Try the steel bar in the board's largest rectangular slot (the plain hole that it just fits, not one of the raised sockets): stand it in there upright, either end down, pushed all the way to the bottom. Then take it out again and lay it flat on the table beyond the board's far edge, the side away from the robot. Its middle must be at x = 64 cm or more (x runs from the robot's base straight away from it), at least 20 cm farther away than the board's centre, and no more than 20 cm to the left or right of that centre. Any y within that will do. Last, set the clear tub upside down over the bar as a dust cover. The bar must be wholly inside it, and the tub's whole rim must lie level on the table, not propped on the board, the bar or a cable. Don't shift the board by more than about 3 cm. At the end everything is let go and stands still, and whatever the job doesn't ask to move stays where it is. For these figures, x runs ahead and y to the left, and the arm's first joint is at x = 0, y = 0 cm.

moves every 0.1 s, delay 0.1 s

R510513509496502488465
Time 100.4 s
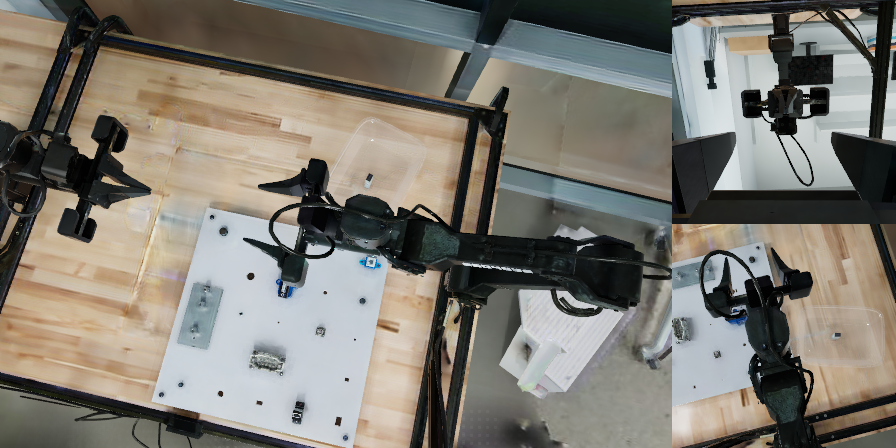C578 R465675291403509522478495403080

R520526517492503477465
R525534521490504471477
R525533521490503471495
R525531520490503471500
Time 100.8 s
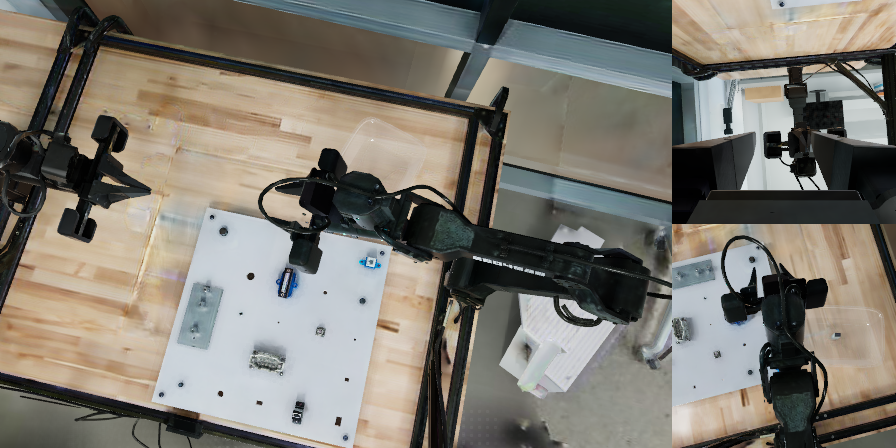C578 R473685298411540524471493404046

R526533521490504471500
R526532520490504472500
R526531521491504472500
R526531520490503471500
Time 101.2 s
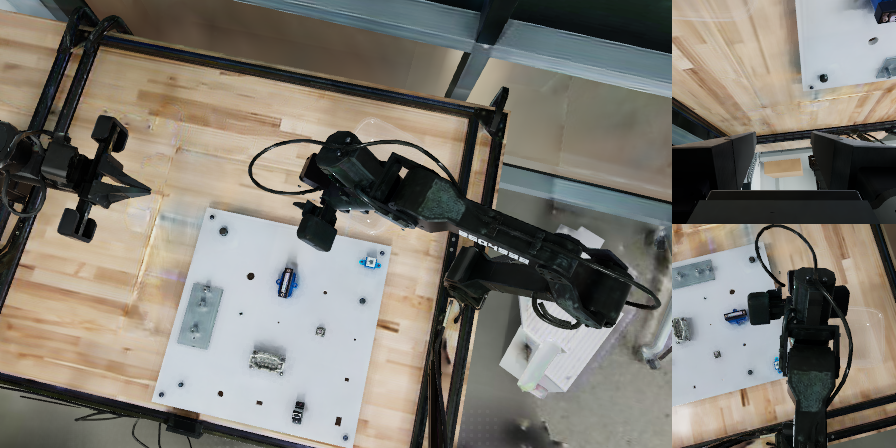C578 R483697306435574520463493407045

R526530521490504471500
R526531521490504471500
R526531521491504472500
R527530520491504472500
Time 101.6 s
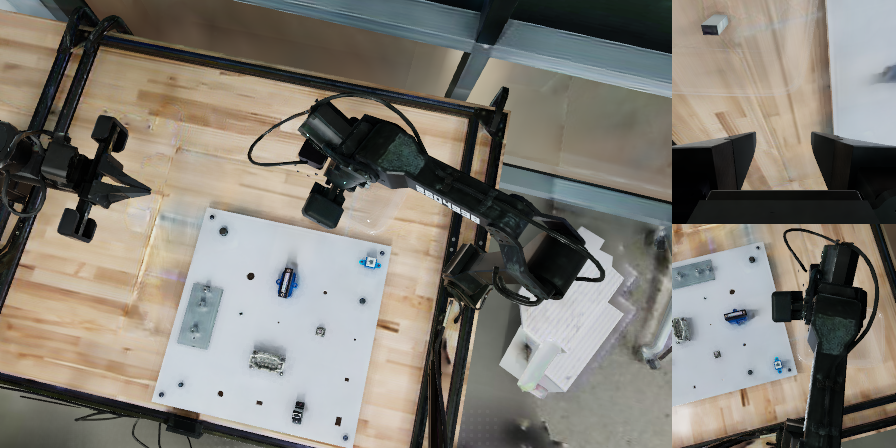C578 R494710314471595510456496410045

R527530521490503471500
R516518513494502482500
R505506504498501494500
hold
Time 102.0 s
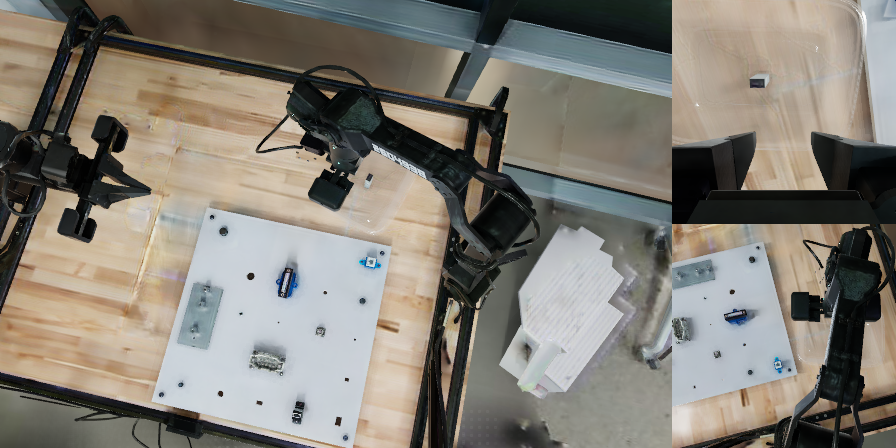C578 R503719320501600500453501412045

hold
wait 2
R512508502
R524515504500500501500
R522513503
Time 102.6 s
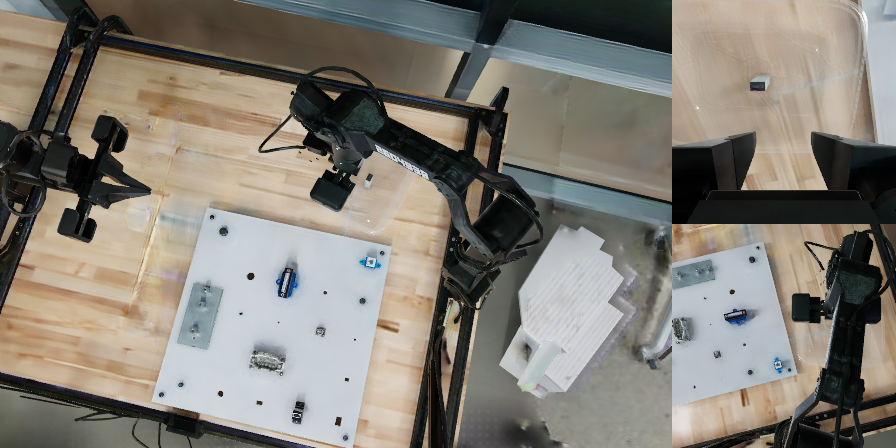C578 R505720321501600501452501412045

R516512502
R514514501
R513514501
R508513500
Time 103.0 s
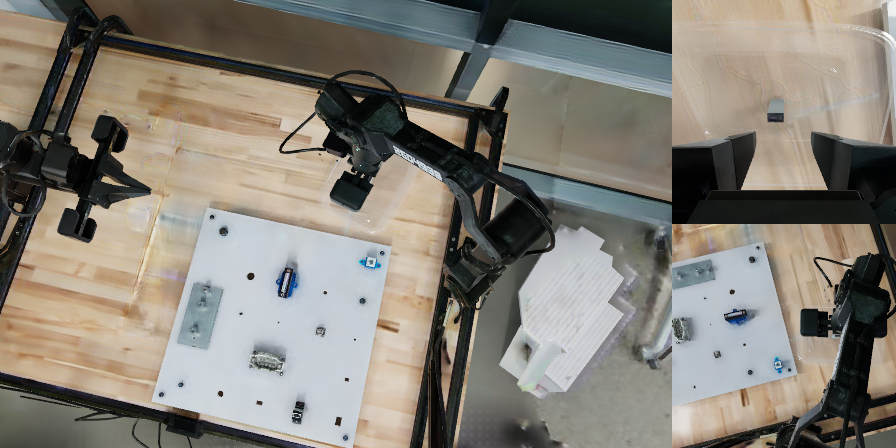C578 R512726321500600501452501412045

R504511501
R502511500
R501508500
R501506500
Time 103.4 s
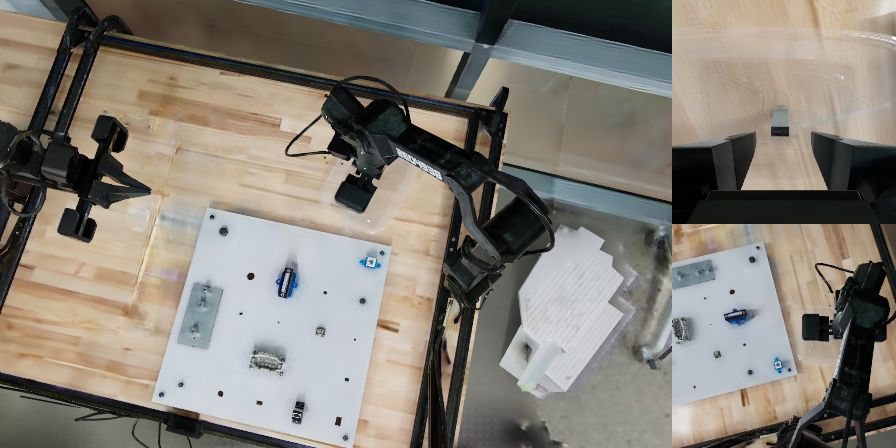C578 R514730322500600501452501412045

R501506499
R500507499
R500507499
R501507499
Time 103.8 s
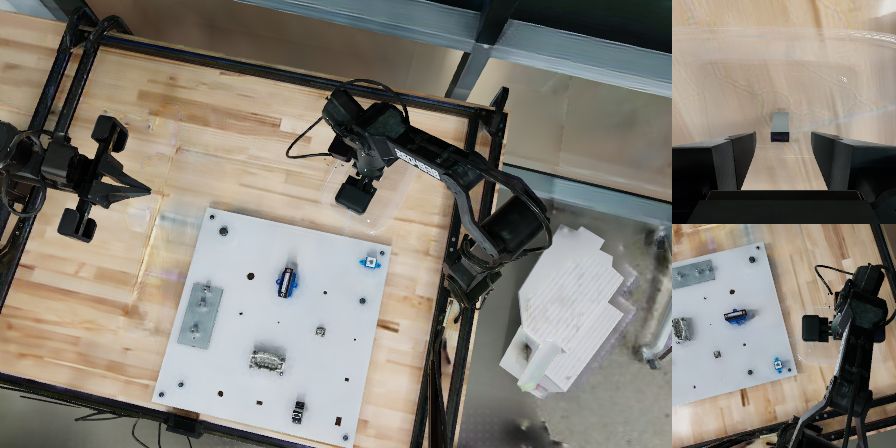C578 R514732322500600501452501412045

R500503500
hold
hold
hold
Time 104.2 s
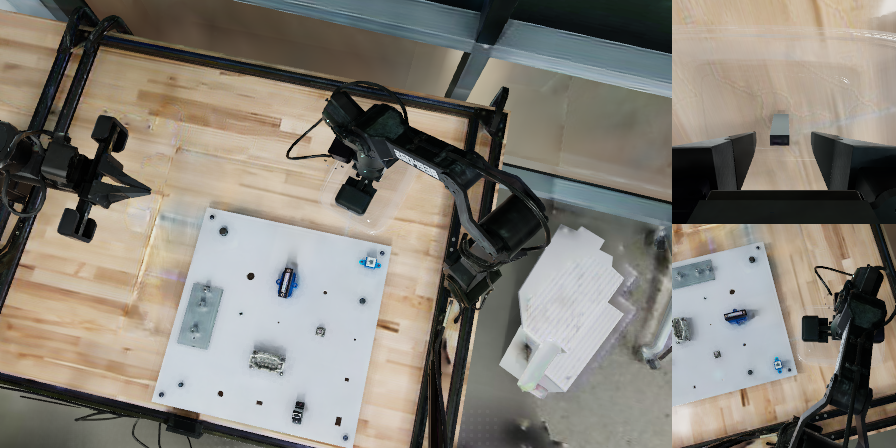C578 R514733322500600501453501412045

R500503501
R501505501500500501500
R500506501
R500506502
R500504502
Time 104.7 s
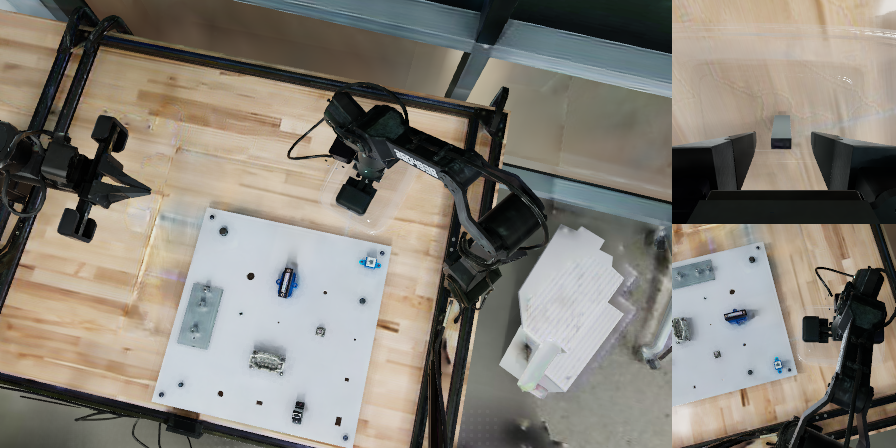C578 R514735322499600501452500412045

R500502500
hold
hold
hold
R500501499499500500460
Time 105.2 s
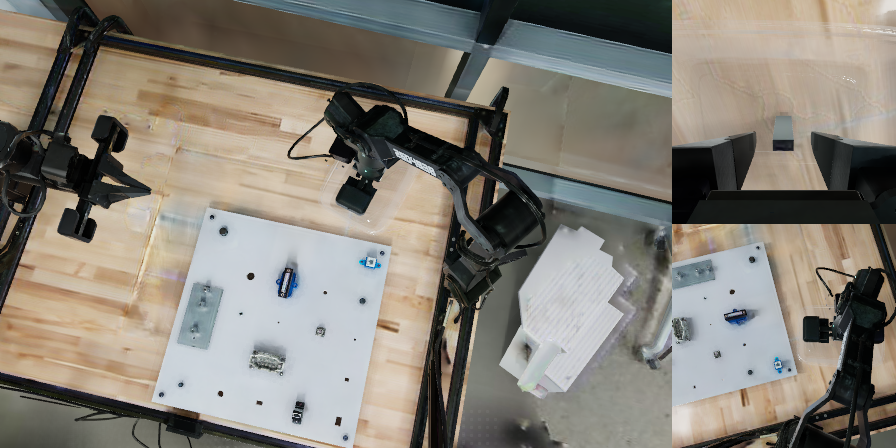C578 R514735322499600501452500412045

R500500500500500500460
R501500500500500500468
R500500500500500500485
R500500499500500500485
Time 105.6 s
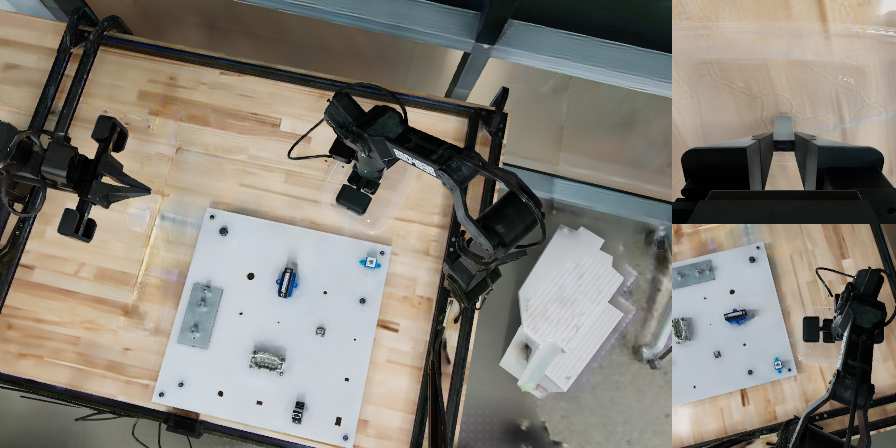C578 R514736322499600500453500412016

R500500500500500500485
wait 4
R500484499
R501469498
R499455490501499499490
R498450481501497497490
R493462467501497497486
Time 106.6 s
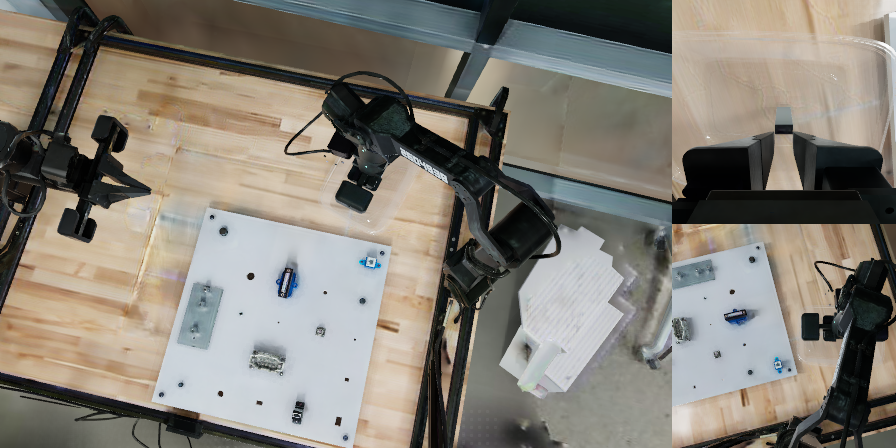C578 R513723320499600501454500411007

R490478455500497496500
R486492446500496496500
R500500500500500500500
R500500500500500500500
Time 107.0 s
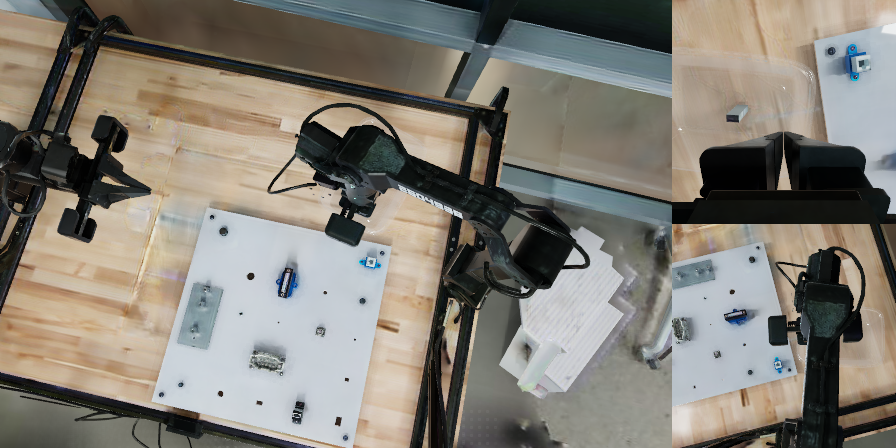C578 R509714305504600501457502410000

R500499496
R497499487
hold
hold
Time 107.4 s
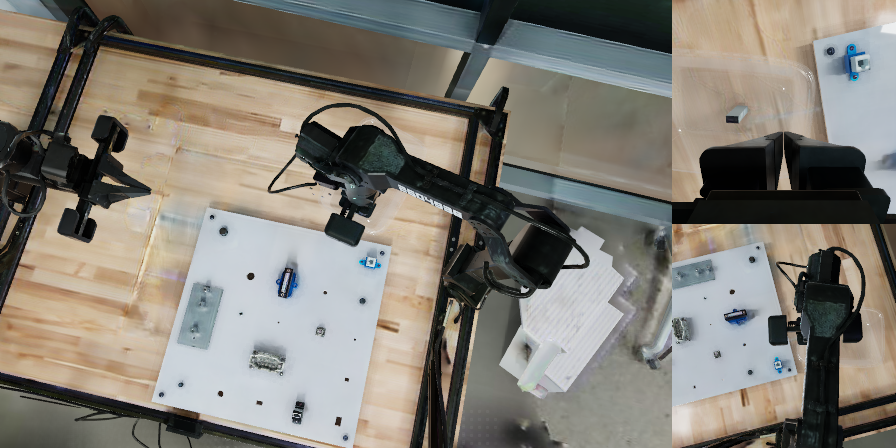C578 R509714304504600501458503409000

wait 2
R497506512500501501540
R493510522500503502540
R493511524500503503535
R496506513500501502515
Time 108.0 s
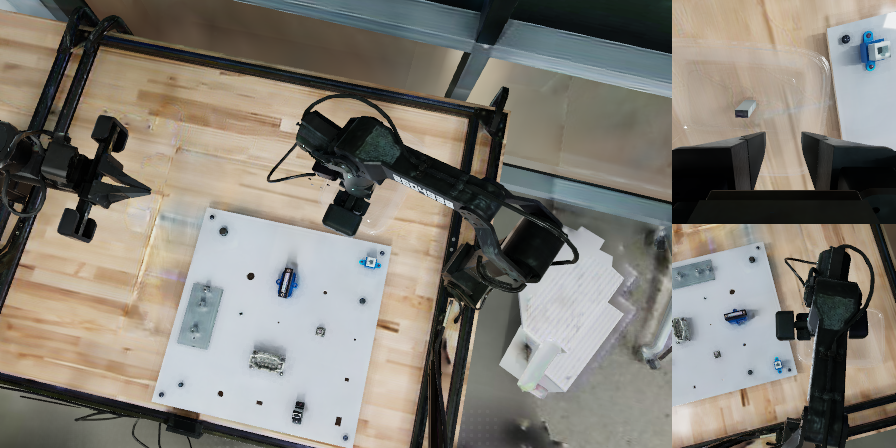C578 R508717310503600501456502410034

R497505510499501501500
R495506511
R496506513500502501500
R497505510
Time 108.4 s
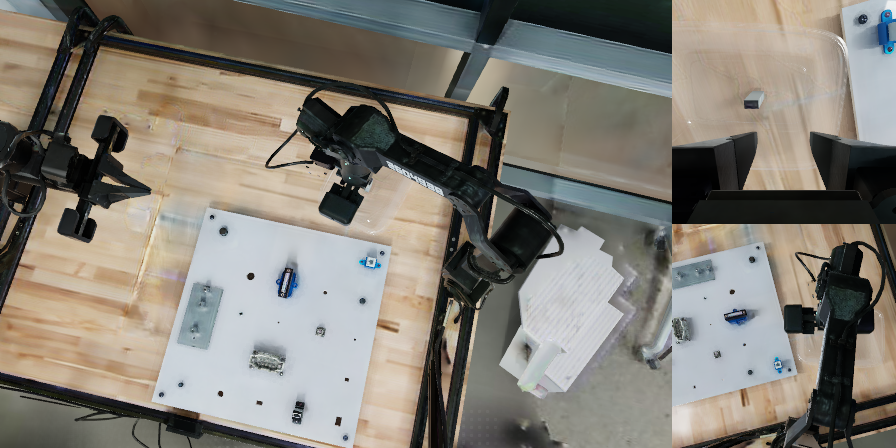C578 R507719314501600501454501411043

R498503508
R498503505500500501500
R498503505
R498503505500501501500
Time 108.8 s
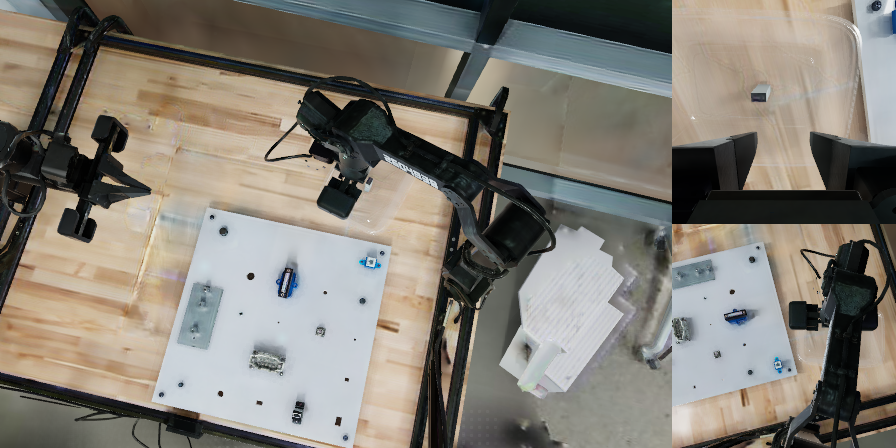C578 R506721317500600501453501412043

R499503505
R498502505
R498501503
hold
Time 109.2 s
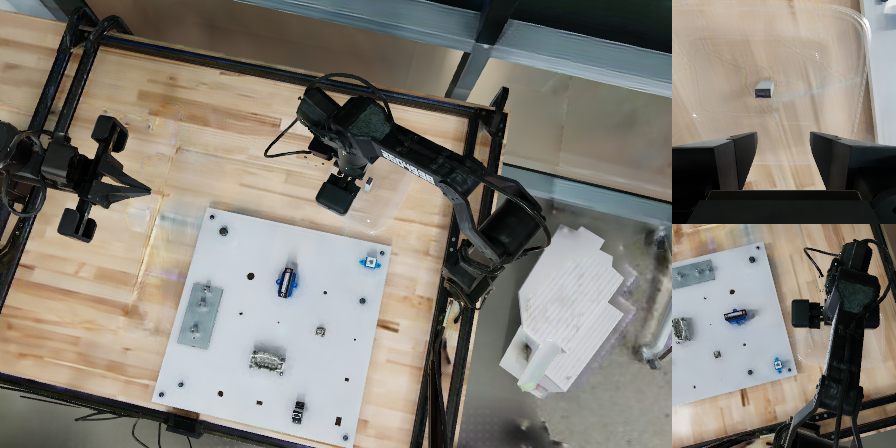C578 R505722319500600501452501412043

hold
hold
R511508502
R521515503
R523517504
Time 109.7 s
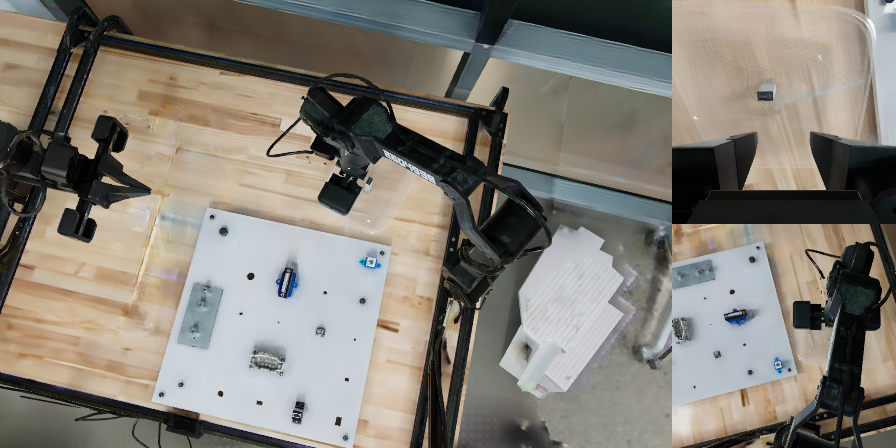C578 R508724320499600501452500412043

R514510502
R507510501
R505512501
R505513501
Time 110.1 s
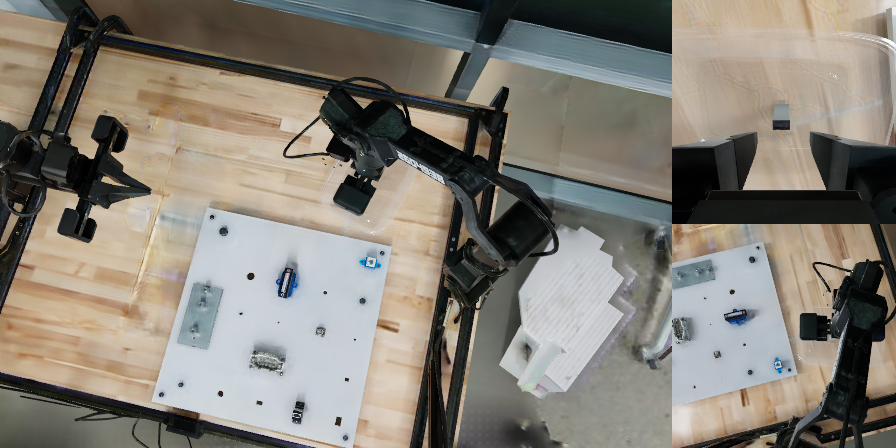C578 R513728320499600501452500412043

R504511501
R502506500
R501506499
R500506500
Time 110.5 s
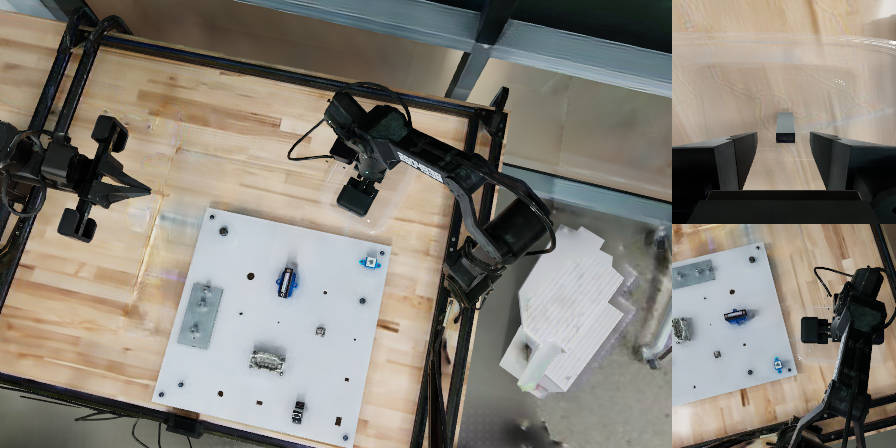C578 R514732321499600501452500412043

R500507500
R501506500
R501506500
R501505500
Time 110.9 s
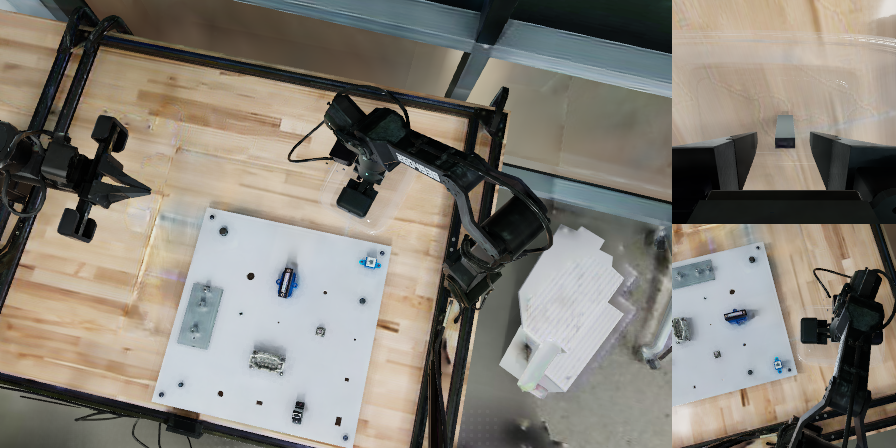C578 R514734321499600501452500412043

R501504500
hold
hold
hold
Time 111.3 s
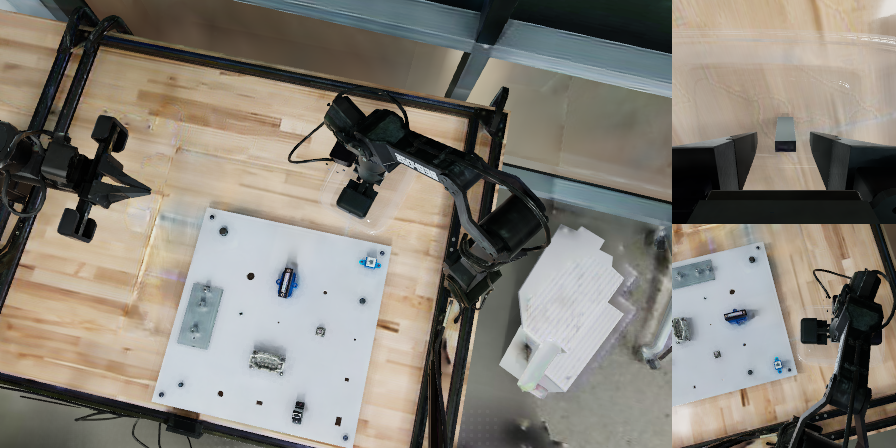C578 R514735321499600501452500412043

hold
R500500499500500500460
R500500500500500500460
R500500500500500500469
R500500500500500500485
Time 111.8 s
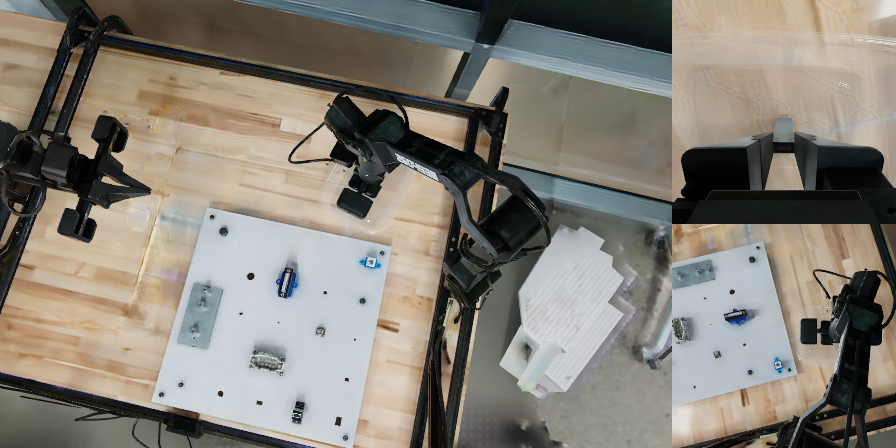C578 R514736321499600501452500412015

R500499500500500501485
R500499500500500501485
hold
hold
hold
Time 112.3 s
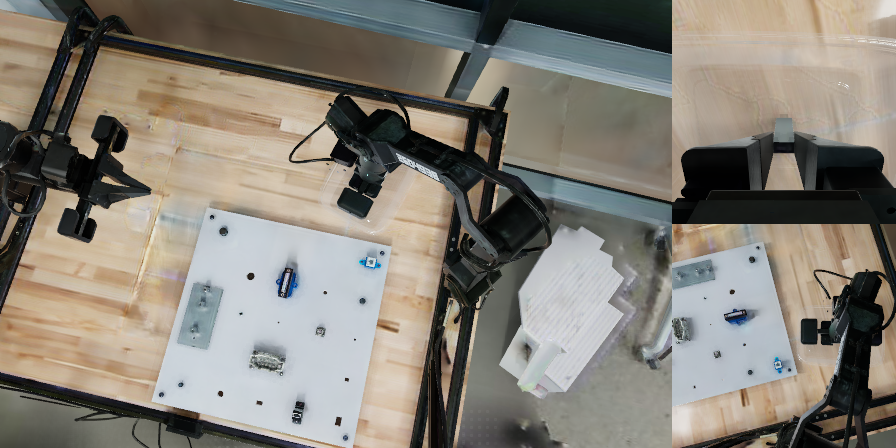C578 R514735321499600501452500412015

hold
R500485500
R500471499
R499459493501499499490
R499456487500498498490
R494463475501497497490
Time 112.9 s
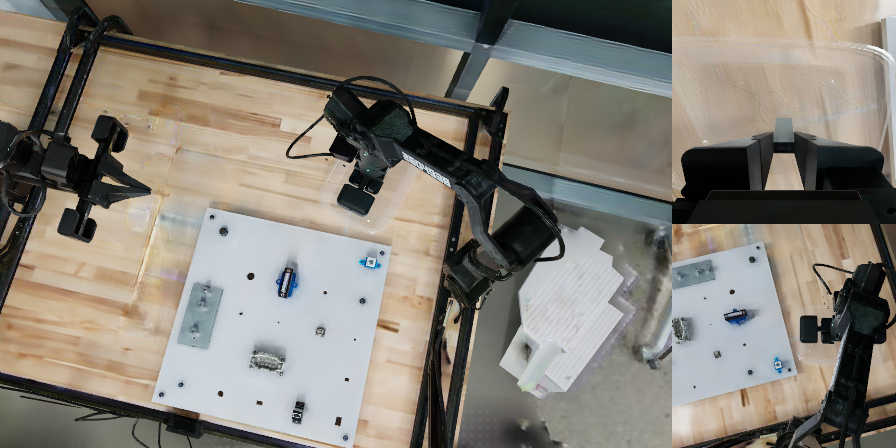C578 R514724319499600501454500411015

R491472464501497497490
R486485451501497497490
R484494444500497497490
R483500440500496496490
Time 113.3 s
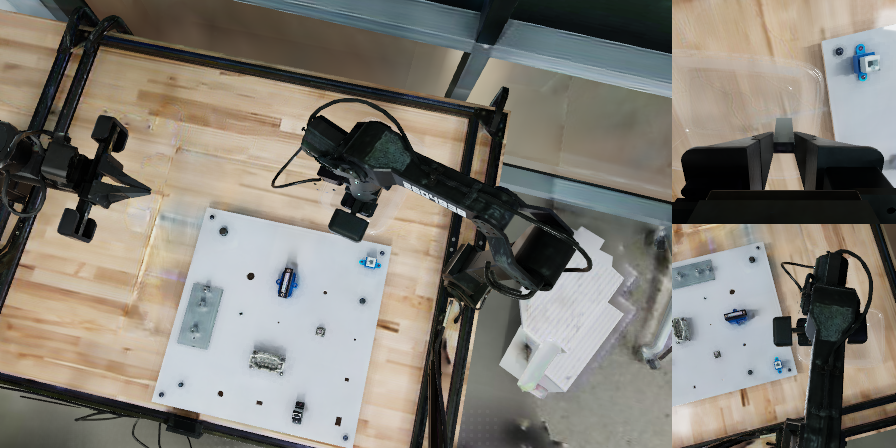C578 R510714303504600502458503409015

R483499440501496497490
R484499441501497497490
R483499440500497497490
R485499440500496496490
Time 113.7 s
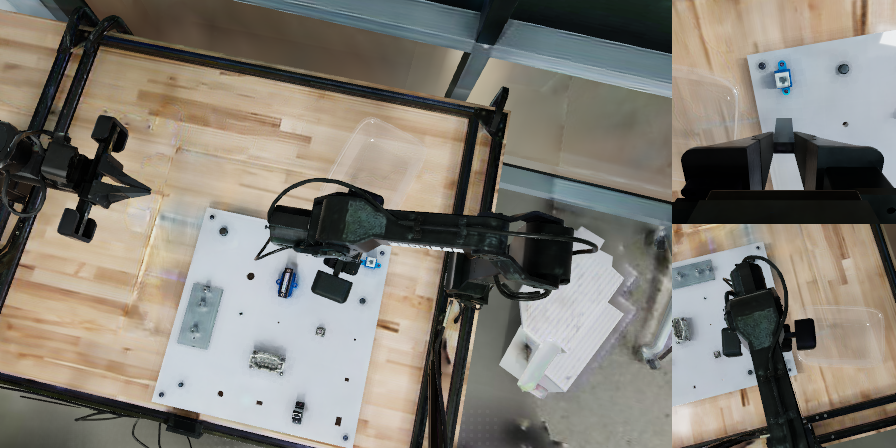C578 R503714279508600504463506407015

R487500440501496496490
R492501438501496496490
R497502438501495495490
R499502438501495495490
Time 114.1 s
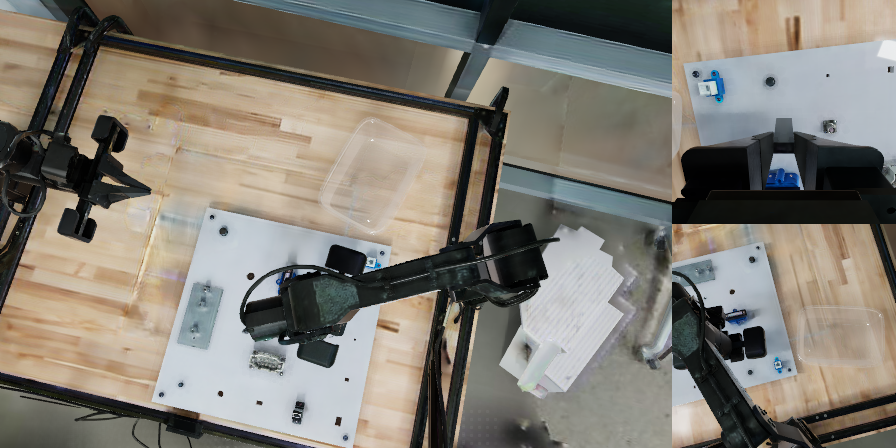C578 R498714255513599506469510405015

R499503438501495495490
R499503437501495495490
R498503437501495495490
R498505444501496496490
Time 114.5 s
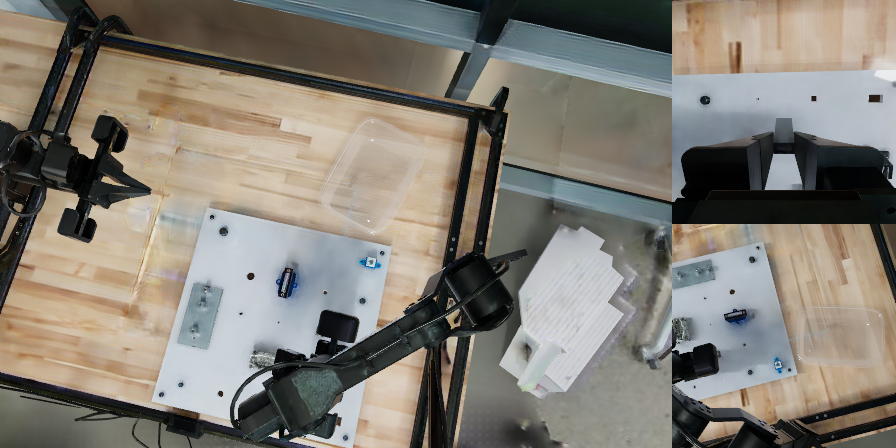C578 R497715230520598509477513404015

R498507449500496497490
R497514463
R497518474
R497521480
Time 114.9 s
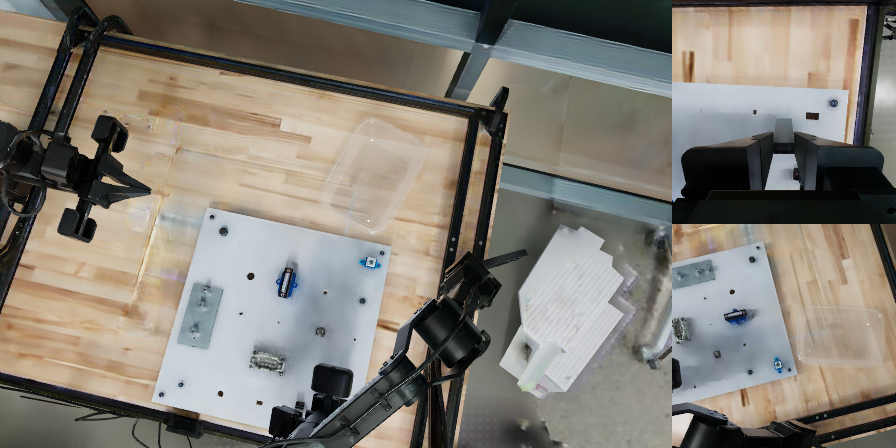C578 R497720212523597510482515403015

R496521480
R498513488
R500504496
hold
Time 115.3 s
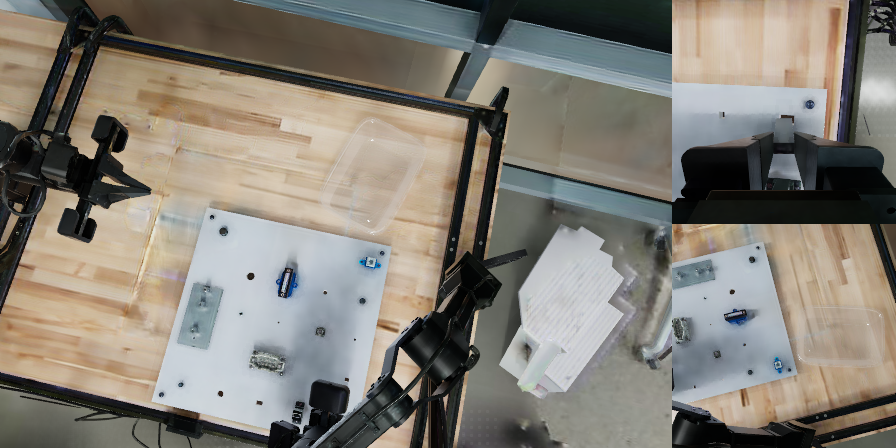C578 R495726206523597510482515403015

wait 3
R502501500
R505503501
R504505501
R502506500501499500490
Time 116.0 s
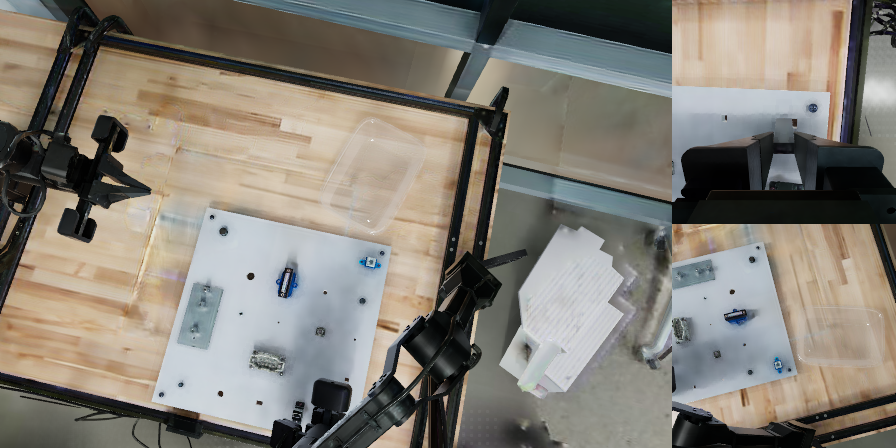C578 R497727207523597511482515403015

R499505499
R497504498
R496502497
R496501496
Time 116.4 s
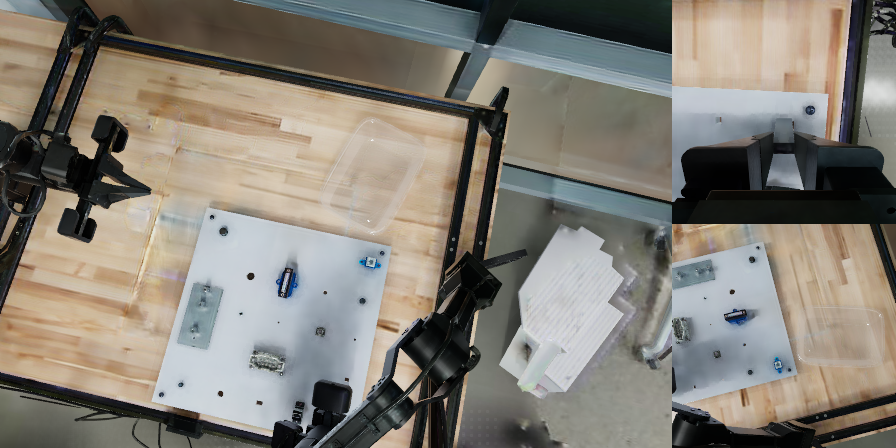C578 R496729206523597511482515403015

R496501496499500501490
R497502497499500502490
R499502499497501506490
R502502500495501510490
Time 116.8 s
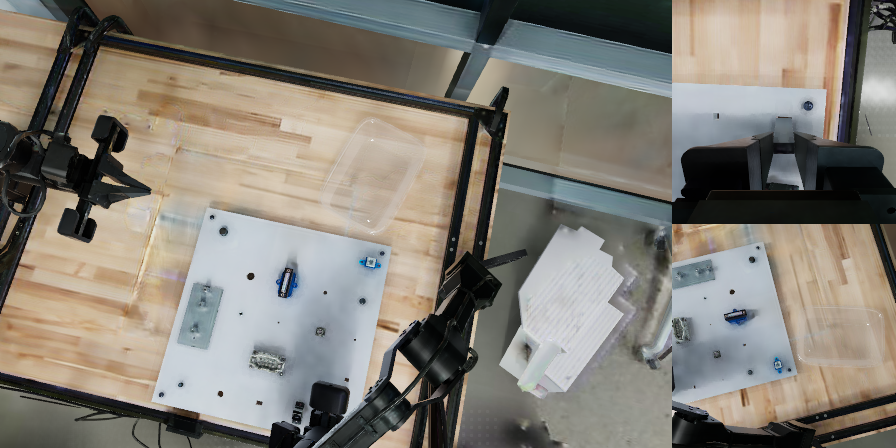C578 R496729206522597511482515403016

R502503500494501511490
R502503500494500511490
R501502500494501511490
R502502500494501511490
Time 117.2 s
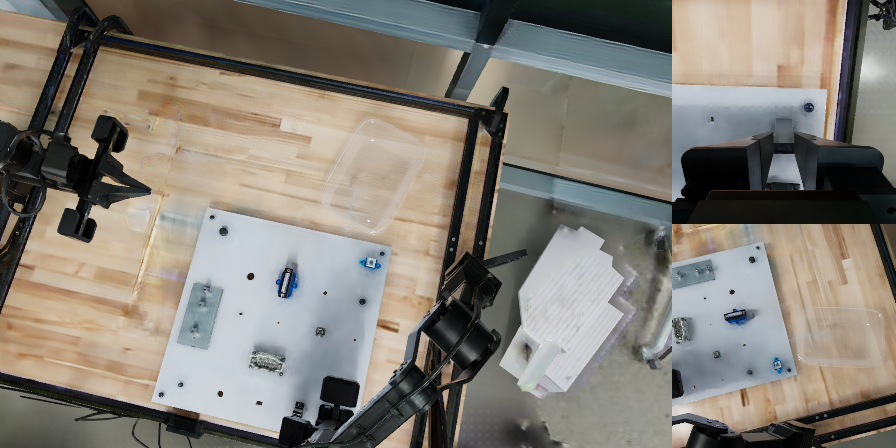C578 R497730206507600503479505402016

R501501500496500507490
R500500499498500503490
hold
hold
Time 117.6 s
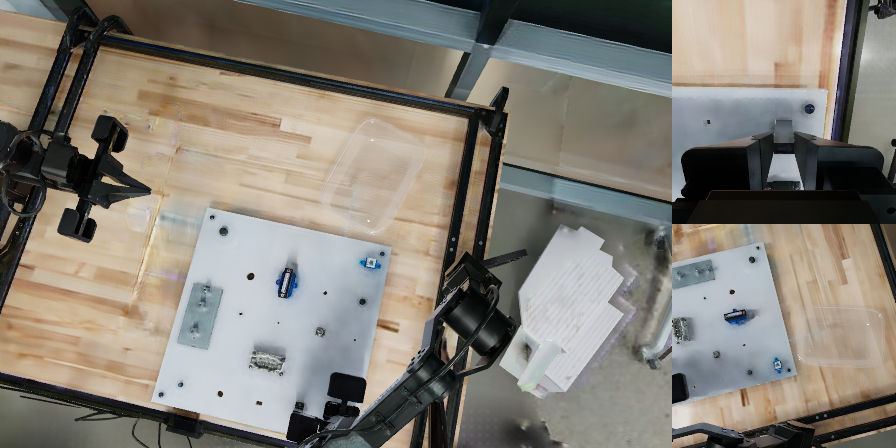C578 R497731207499600499479499402016

hold
R499504499
R500509500
R500509500
R500506500
R500505500
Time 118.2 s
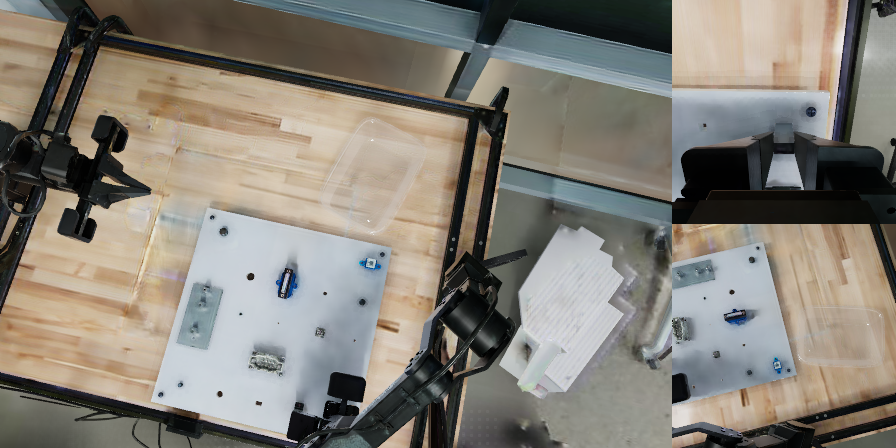C578 R497733206499600498479498402016

R500506500
R501507500
R500506500
R500506500
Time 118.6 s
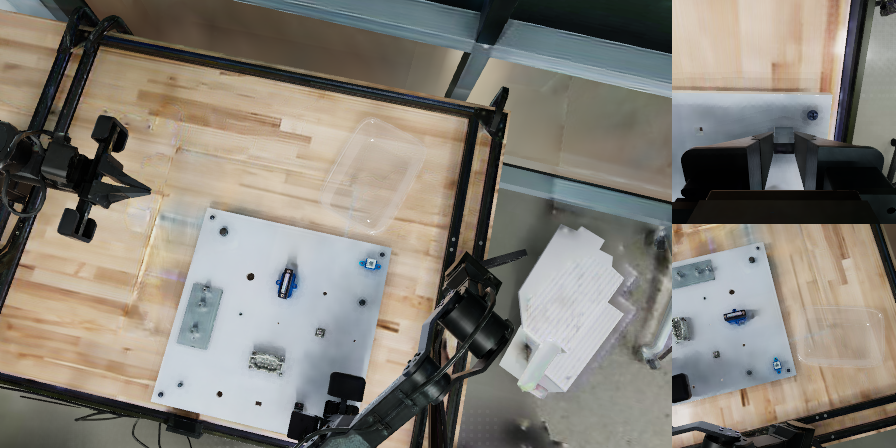C578 R497735206499600498479498402016

R500504501
hold
hold
hold
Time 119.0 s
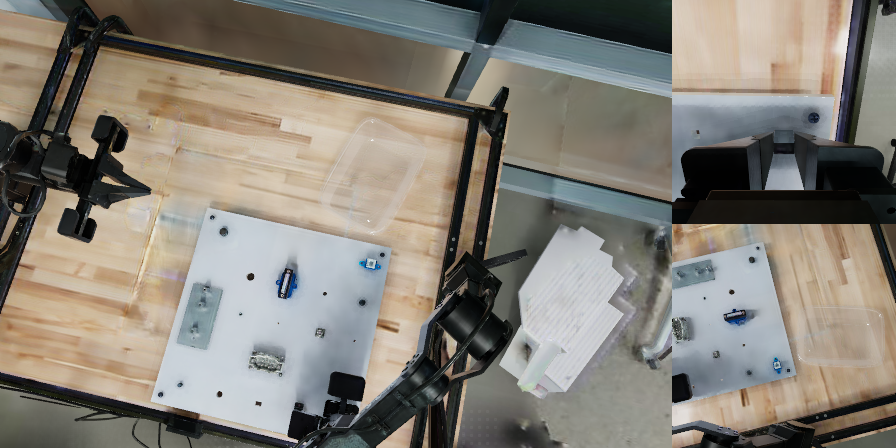C578 R497736206498600498479498402016

hold
R500500500500500500514
R501501500500500499511
R500500500500500500509
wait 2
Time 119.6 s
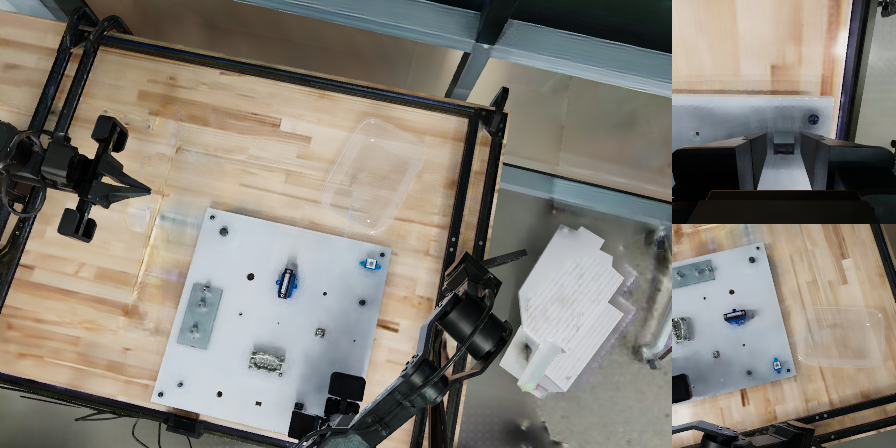C578 R497737206499600498479498402025

hold
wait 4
R500500500500500500474
R500499500500500500474
R501500501501500500485
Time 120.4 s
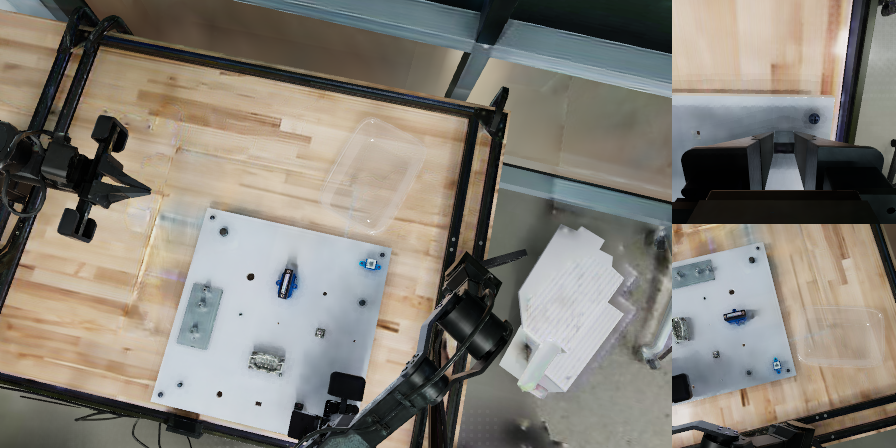C578 R497736206499600498478498402015

R500501500500500500485
R500500500500500500485
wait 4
R500486500
R500471500
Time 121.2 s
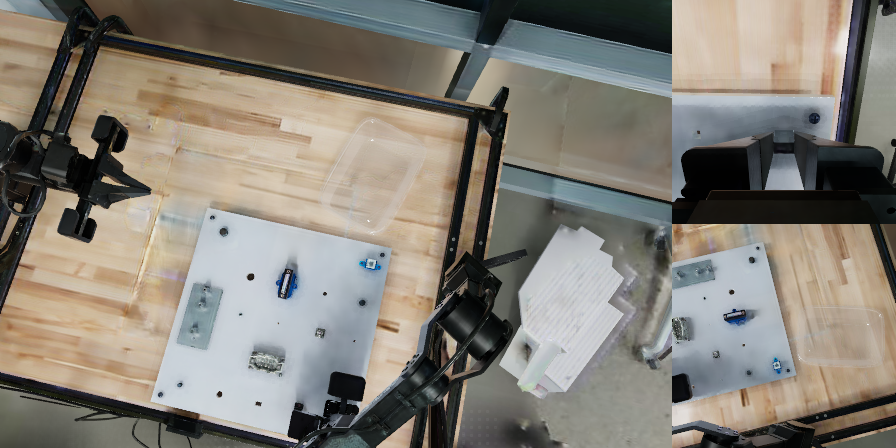C578 R497736206499600498478498402015

R499462501500500501490
R499462503501500502490
R489457507502498510490
R480452511502497519490
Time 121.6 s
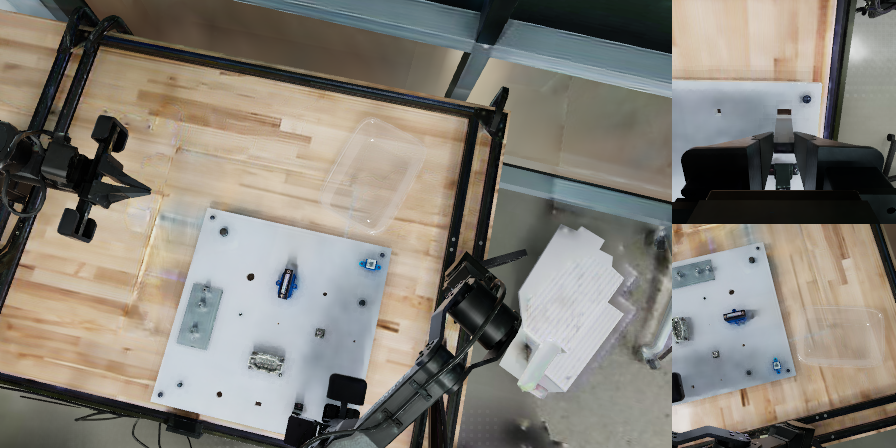C578 R496721207496600499479498402016

R463468520503497521490
R452486527503497519490
R444499531504497518490
R443501532503497518490
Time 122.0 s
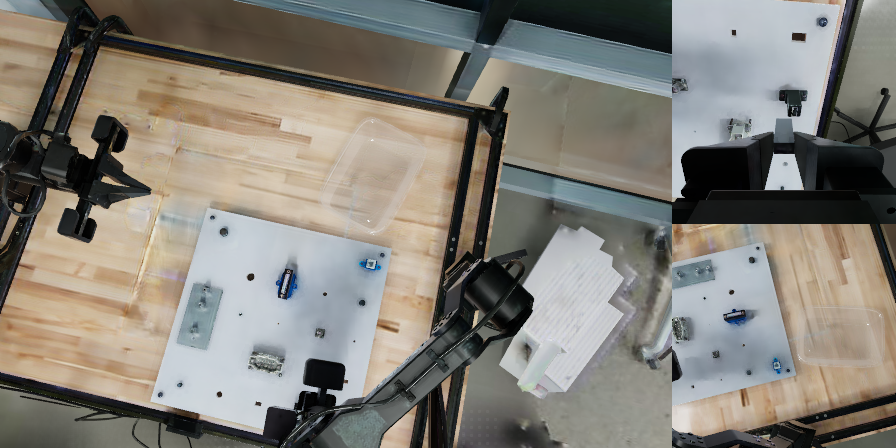C578 R480711215470595502484497401016

R443502532503497517490
R443502532503497517490
R442501532503498518490
R442501532503498518490
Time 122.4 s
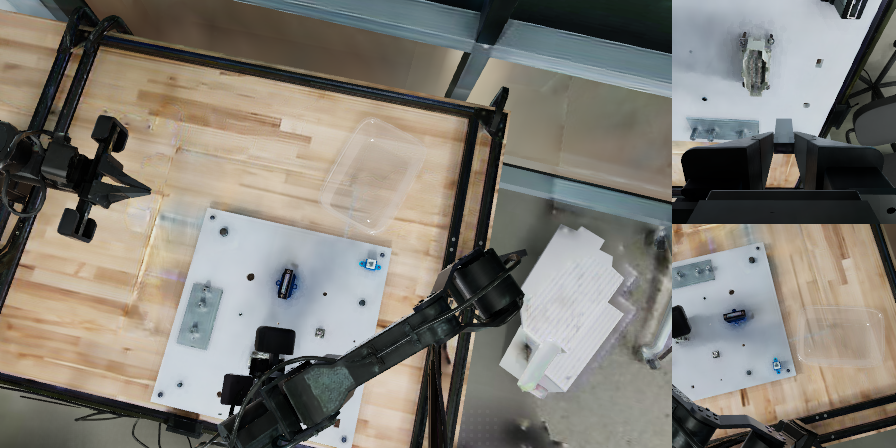C578 R457712228448585503489497401016

R444503533504498517490
R445503534503497516490
R449507538502497514490
R451509541502497513490
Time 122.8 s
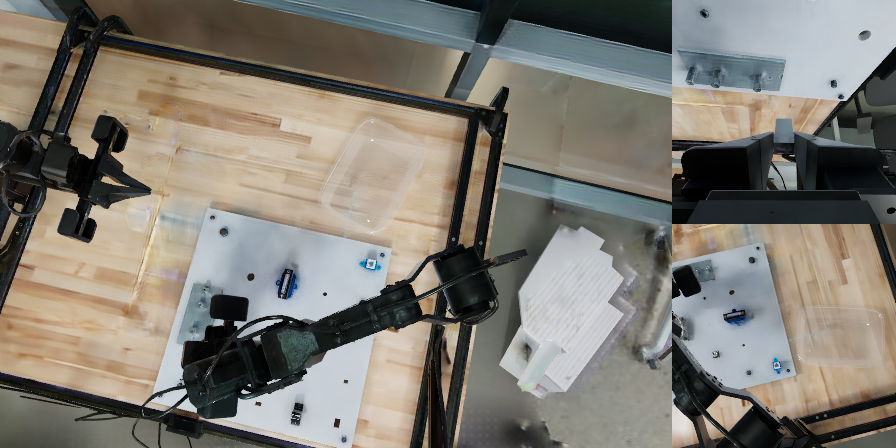C578 R435713241429571505493499400016

R454512543502497513490
R454510544501497513490
R453509544501498513490
R453510542501497512490
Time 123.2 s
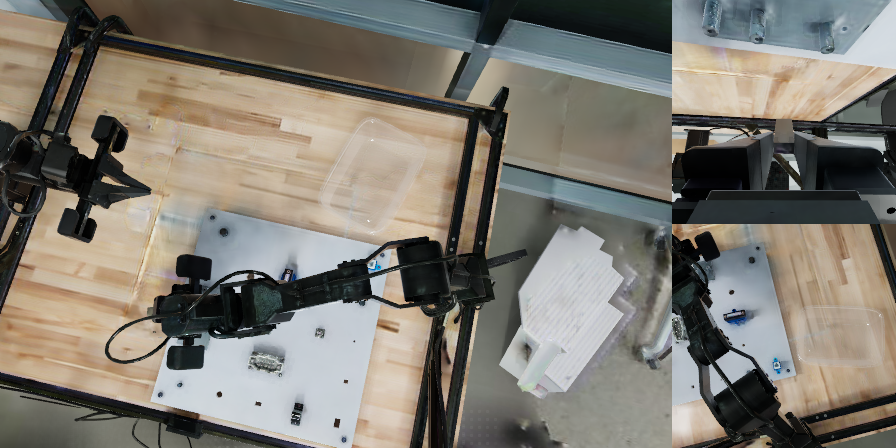C578 R416718259418557503497500400016

R455512534501498510490
R455513527501498509490
R455516513500499505490
R456518505500500503490
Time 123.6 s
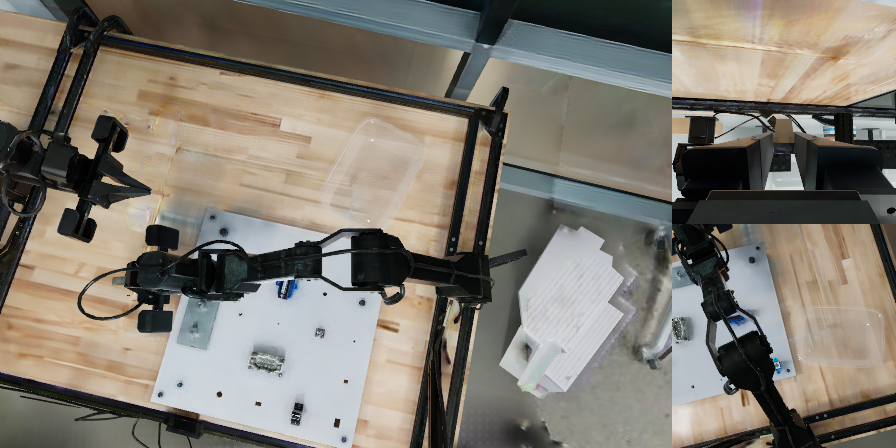C578 R398724272411546501499500400016

R459518500
R462519500
R472519500500500497490
R481516500500500495490
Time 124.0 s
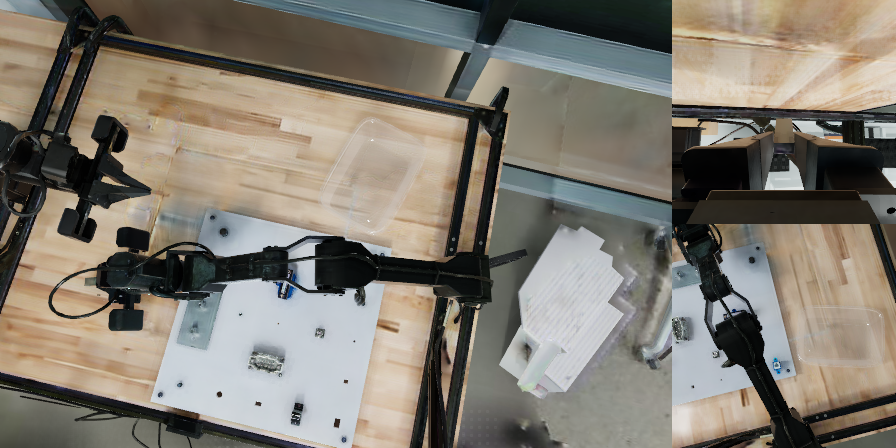C578 R382732272411545501500500400016

R488517500500500493490
R490516500500500492490
R494509500500500495490
R498503500
